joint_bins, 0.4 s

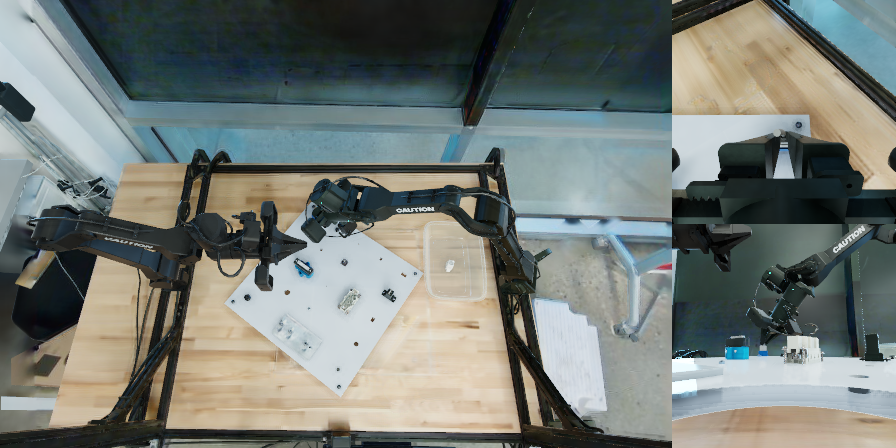R joints -16 125 91 -16 12 -165, 532 -187 76, 55 -37 -75, -58 -82 -2, 8. Camera 454 298 1027, 2 -42 -91, -100 -2 -2

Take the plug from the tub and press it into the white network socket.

128 127 130 126 129 128 83
